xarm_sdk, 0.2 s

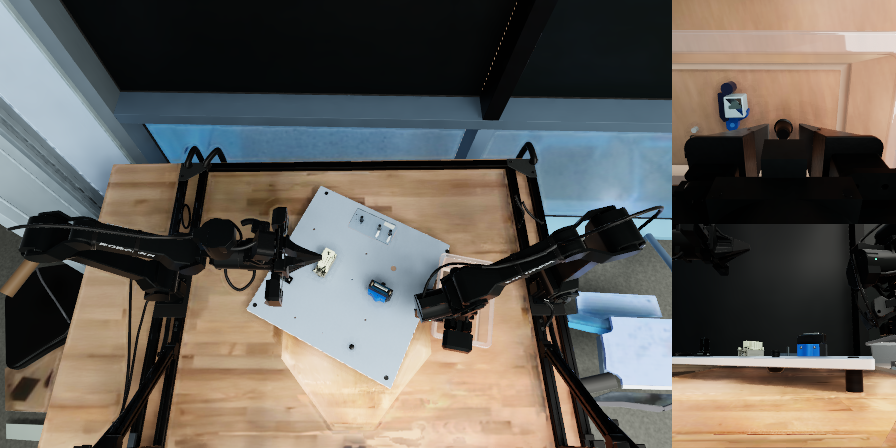R 216 63 19, -11 1 -99, 19 98 -1, 25. Camera 480 311 1054, 2 -43 -90, -100 -1 -2
arm.set_servo_cartesian([215.6, 62.9, 18.7, -179.4, -6.2, 168.8])
arm.set_gripper_position(264)

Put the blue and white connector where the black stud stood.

arm.set_servo_cartesian([216.9, 62.7, 25.2, -179.4, -6.2, 168.6])
arm.set_gripper_position(322)
